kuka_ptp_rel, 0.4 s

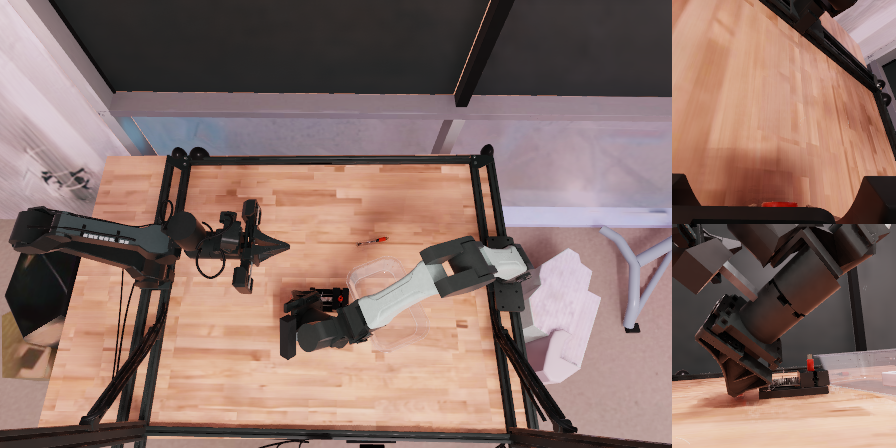R joints 21 135 86 6 43 -17, 536 76 28, 76 -43 -49, -2 -76 65, 42. Camera 443 323 1084, 0 -40 -92, -100 -1 1

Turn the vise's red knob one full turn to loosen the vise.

PTP_REL {A1 -0.74, A2 -1.21, A3 -0.59, A4 -1.30, A5 -3.78, A6 3.16}
GRIP(0.0)
